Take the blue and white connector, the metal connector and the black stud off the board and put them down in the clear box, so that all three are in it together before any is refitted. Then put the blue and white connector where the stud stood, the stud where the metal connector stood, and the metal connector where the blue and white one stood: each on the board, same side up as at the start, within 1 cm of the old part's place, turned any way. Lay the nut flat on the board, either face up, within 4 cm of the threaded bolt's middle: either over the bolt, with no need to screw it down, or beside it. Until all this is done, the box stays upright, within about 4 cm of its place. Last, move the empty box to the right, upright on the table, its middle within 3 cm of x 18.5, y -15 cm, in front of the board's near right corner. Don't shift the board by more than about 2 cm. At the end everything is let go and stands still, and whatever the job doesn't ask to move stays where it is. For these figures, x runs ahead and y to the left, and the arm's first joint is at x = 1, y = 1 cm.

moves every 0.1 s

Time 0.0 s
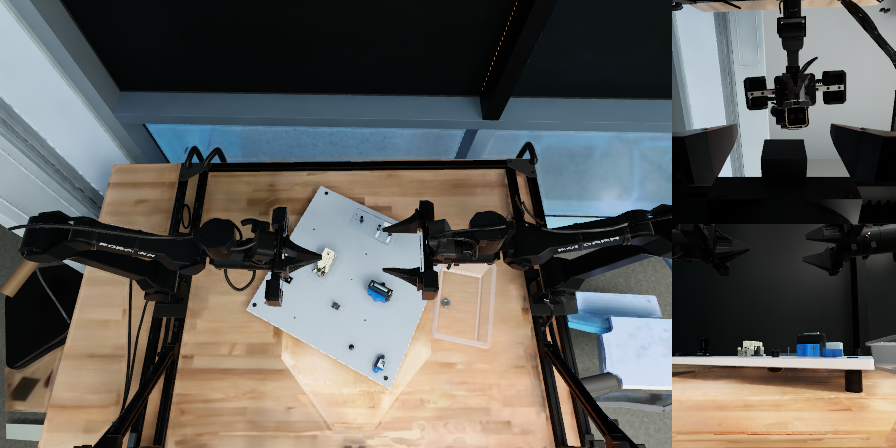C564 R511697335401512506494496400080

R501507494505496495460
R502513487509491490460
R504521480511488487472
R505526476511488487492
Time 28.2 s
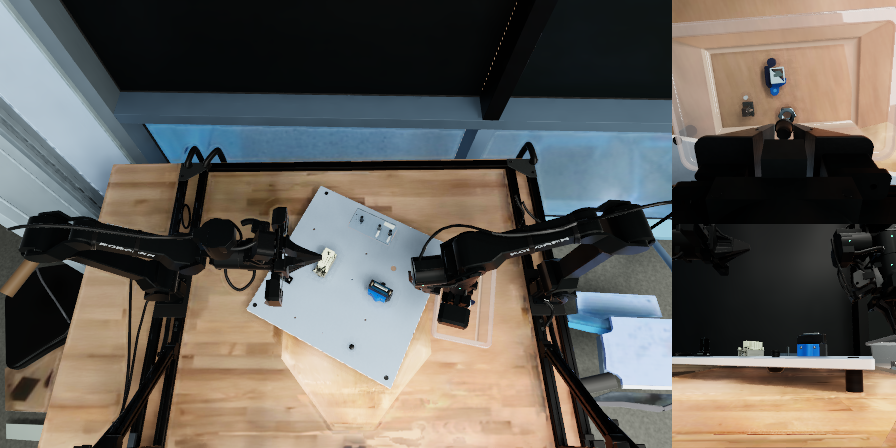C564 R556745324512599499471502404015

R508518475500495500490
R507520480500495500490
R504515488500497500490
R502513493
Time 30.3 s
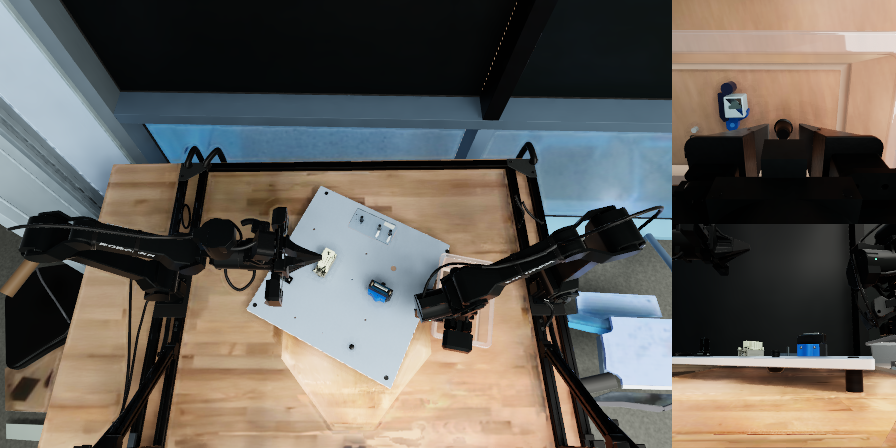C564 R559761316512599499478502403025

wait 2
R499492500
R500486500
R505481504500500503500
R509480509500500505500
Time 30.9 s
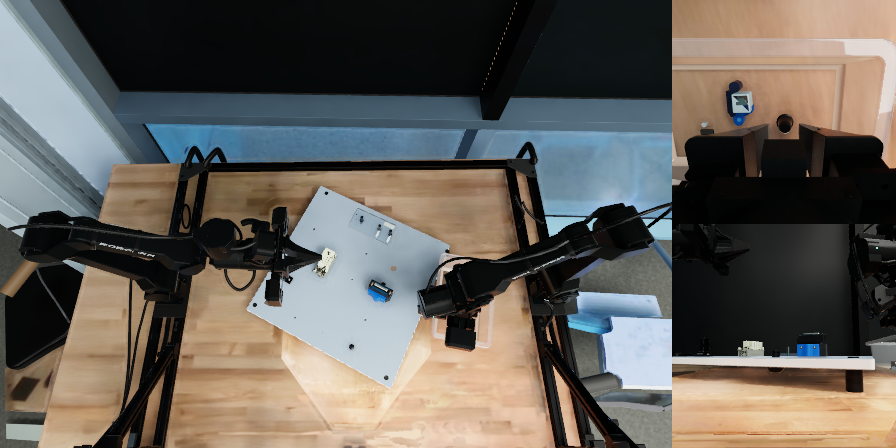C564 R560755317509600499477501403025

R514483515501500507512
R517487517501500507512
R512493511500500505508
R510496509500500504500
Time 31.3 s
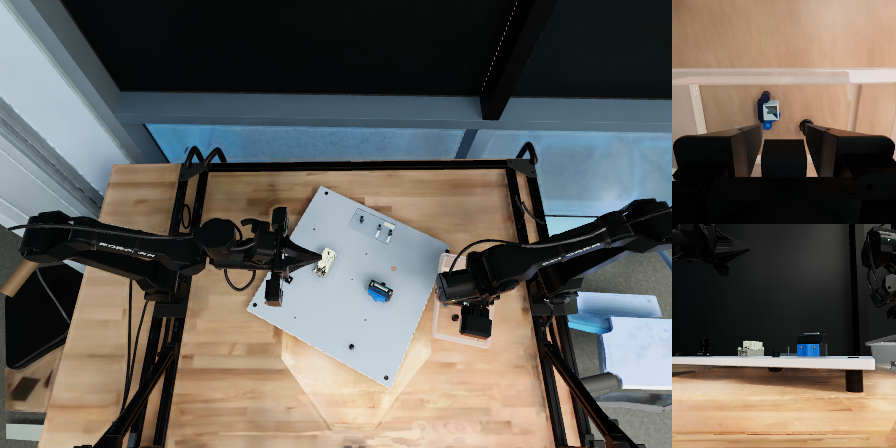C564 R565750322501600499477500403036

R509496510500500504500
R510497511500499504500
R508497509500500503500
R505498505
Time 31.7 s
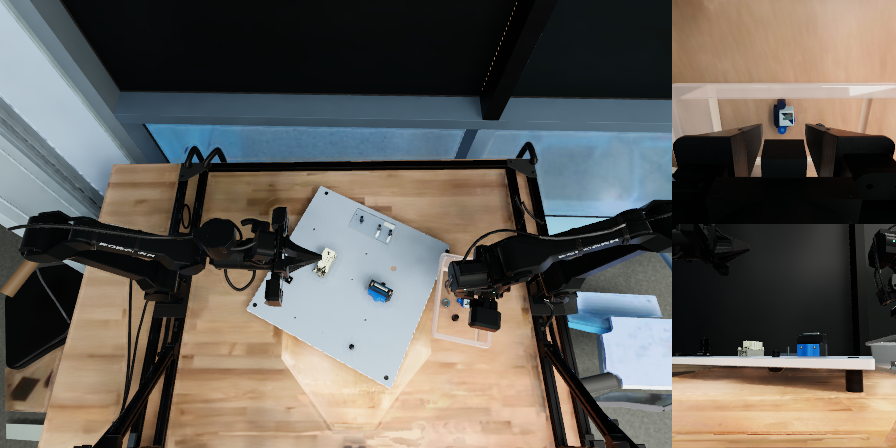C564 R569749325497600499477498403036

R504498504500500502500
R505499504500500502500
R505499505500500503500
R504498504
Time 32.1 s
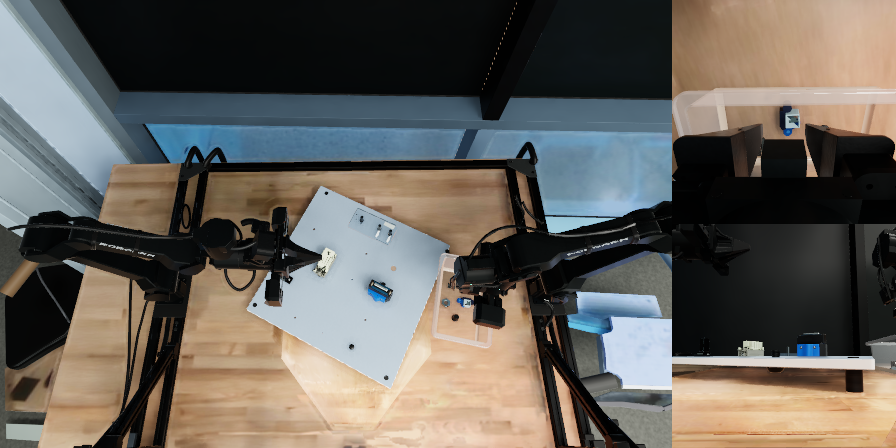C564 R570748326494600499477498403036

R504499504501500502500
R504499504501500503500
R503499503
hold
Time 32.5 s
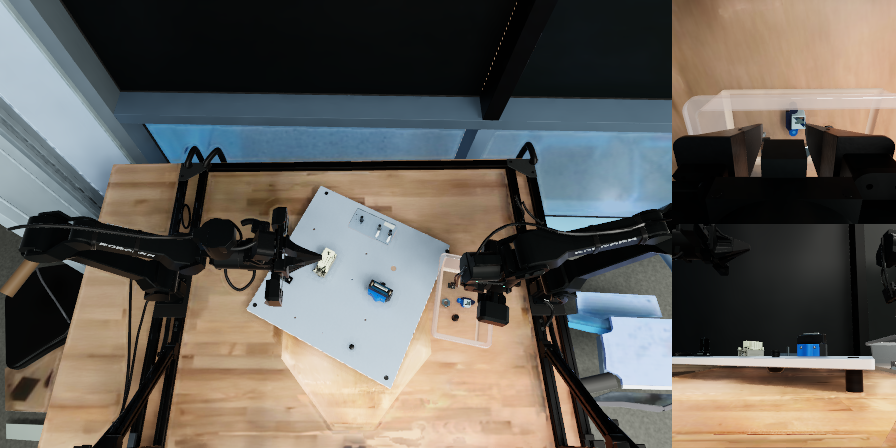C564 R572748328491600500477498403036

hold
hold
R496505498500500497500
R492510495501500494500
R489515494501500493500
